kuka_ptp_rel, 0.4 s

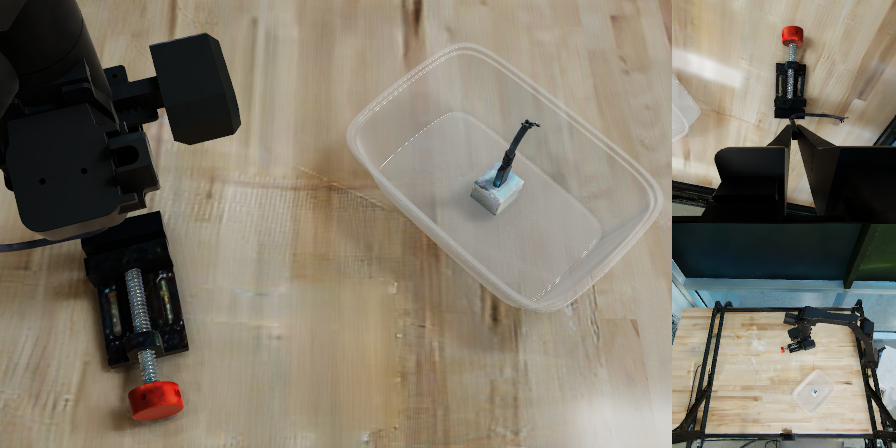R joints -16 117 104 -77 0 -34, 374 -111 116, 0 0 -100, 30 -95 0, 5. Camera 637 38 556, -47 1 -88, -1 100 1

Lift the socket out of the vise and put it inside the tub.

PTP_REL {A1 2.56, A2 0.62, A3 1.53, A4 -0.93, A5 -0.62, A6 6.36}
GRIP(0.0)
